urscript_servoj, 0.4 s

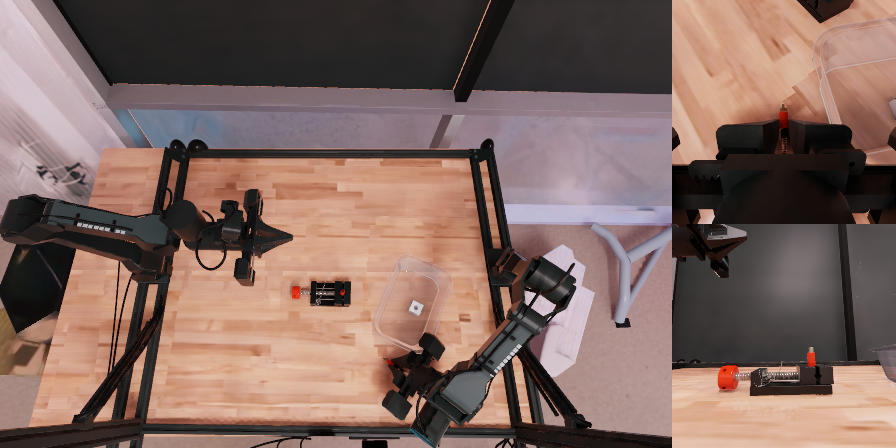R joints 52 117 74 -46 37 -92, 305 222 26, 49 -36 -80, -58 -81 1, 10. Camera 468 303 1025, -3 -40 -92, -100 0 3
servoj([0.9156, 2.0369, 1.2829, -0.7995, 0.6500, -1.6143])
rq_move(223)

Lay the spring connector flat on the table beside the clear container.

servoj([0.9150, 2.0595, 1.2660, -0.7632, 0.6498, -1.6097])
rq_move(255)
